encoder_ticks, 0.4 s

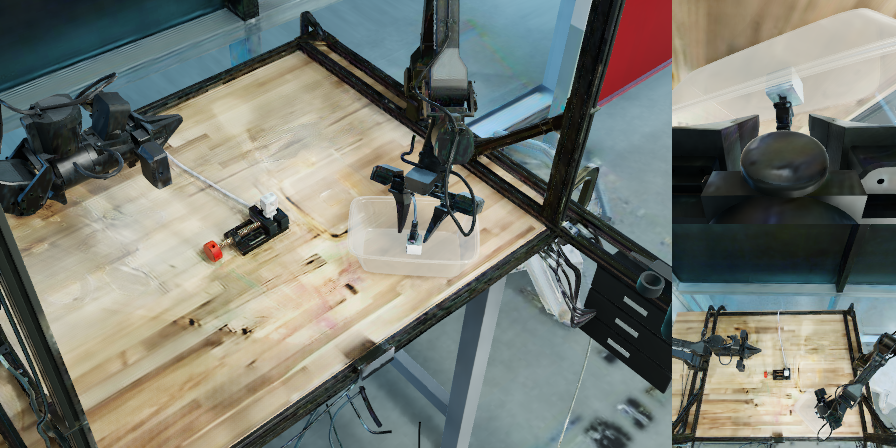R joints 52 91 44 -12 16 25, 258 249 47, 53 22 -82, -38 93 0, 43. Camera 968 913 1035, -44 -55 -71, -78 63 0
2635,3088,2549,1915,2231,2330,43

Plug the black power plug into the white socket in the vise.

2634,3089,2551,1915,2231,2328,0
